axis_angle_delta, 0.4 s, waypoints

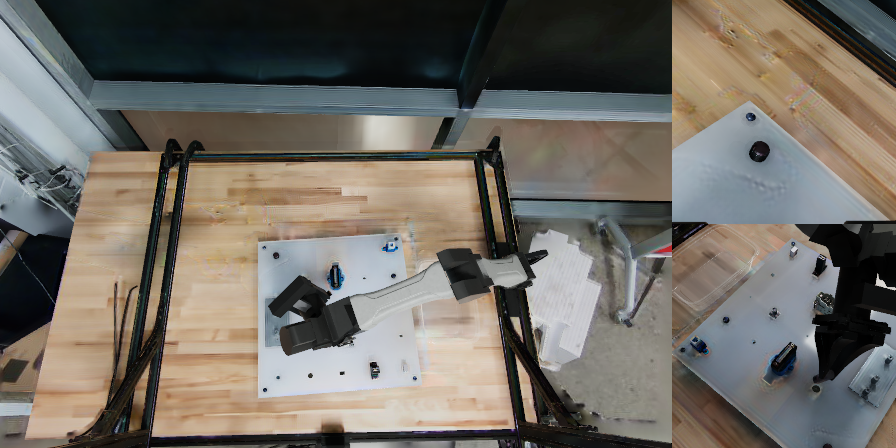R 530 30 84, 47 -77 -43, -71 -62 34, 13. Camera 471 268 1065, -2 -37 -93, -100 1 2

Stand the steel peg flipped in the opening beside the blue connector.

position: 0.5 -0.4 -0.3; rotation: -0.62 -0.16 -0.77 4.1; gripper: 0.0
